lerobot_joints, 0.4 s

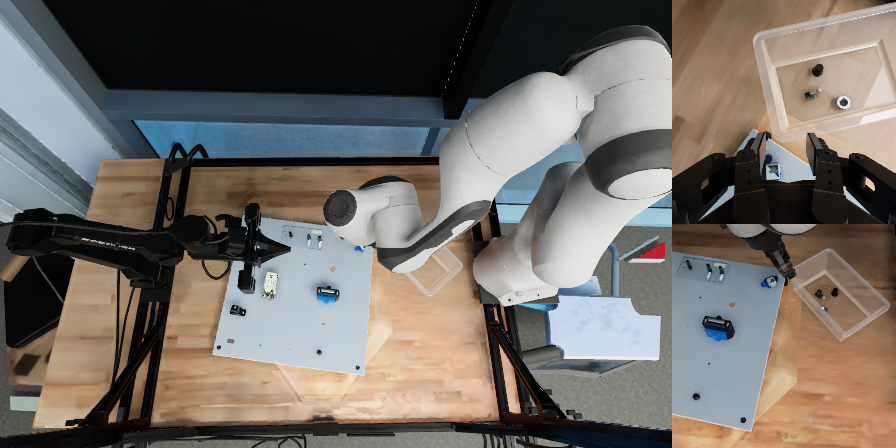R joints -18 2 12 -153 -17 135 117, 331 -67 103, -32 -17 -93, -45 89 -1, 37. Camera 451 300 1072, -1 -39 -92, -100 0 1
{"j1.pos": -18.3, "j2.pos": 2.1, "j3.pos": 12.4, "j4.pos": -152.7, "j5.pos": -17.4, "j6.pos": 135.4, "j7.pos": 117.0, "grip.pos": 44}

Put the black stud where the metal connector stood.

{"j1.pos": -19.2, "j2.pos": -7.2, "j3.pos": 10.9, "j4.pos": -164.4, "j5.pos": -13.8, "j6.pos": 139.7, "j7.pos": 115.0, "grip.pos": 37}
